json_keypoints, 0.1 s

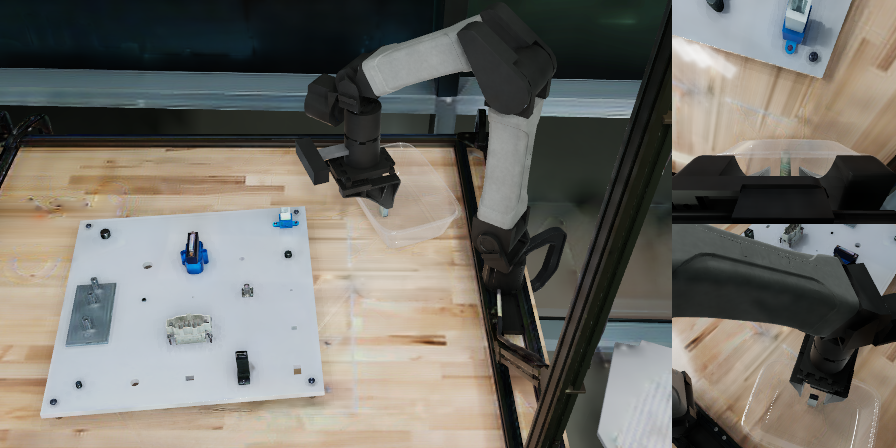R 182 -165 50, 0 2 -100, 36 -93 -2, 43. Camera 263 831 926, 0 -73 -69, -100 0 0
{"arm": {"points": [182.4, -167.9, 169.8, 170.7, -135.8, 50.5, 193.2, -194.6, 49.1]}}

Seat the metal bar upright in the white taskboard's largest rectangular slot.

{"arm": {"points": [183.6, -169.3, 168.9, 169.3, -137.8, 49.8, 191.5, -196.0, 48.1]}}
